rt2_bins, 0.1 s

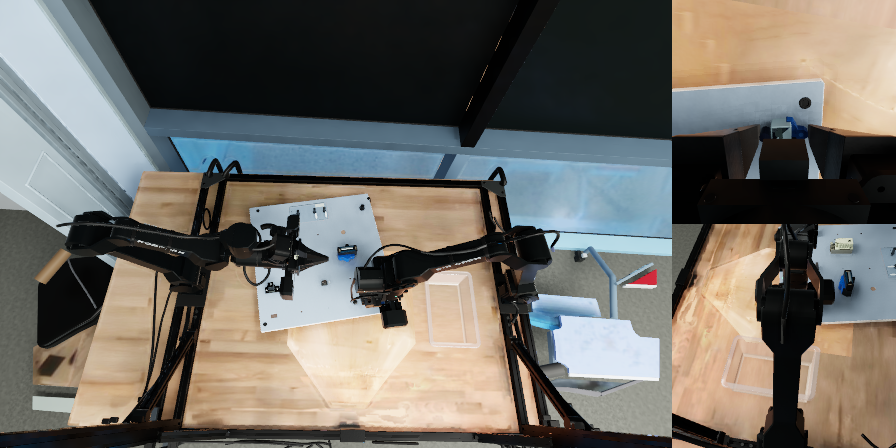R 371 35 47, 8 2 -100, -15 99 0, 42. Camera 525 308 1057, -2 -44 -90, -100 -3 3

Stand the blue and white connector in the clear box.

0 128 128 132 128 128 128 255
